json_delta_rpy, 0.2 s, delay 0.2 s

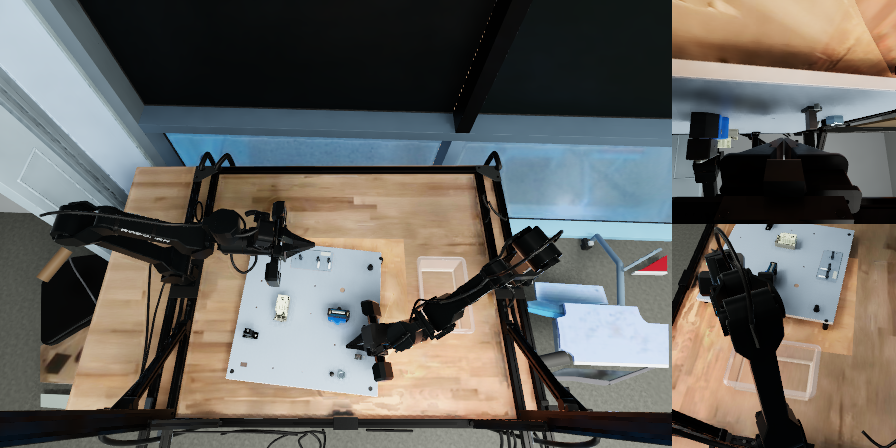R 440 197 64, 85 15 -50, -16 99 2, 0. Camera 469 334 1036, 1 -44 -90, -100 -2 -1

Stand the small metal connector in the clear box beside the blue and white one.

{"arm": {"position": {"x": -2.4, "y": 2.1, "z": 1.5}, "rotation": {"roll": -0.2, "pitch": 7.3, "yaw": -2.9}}}
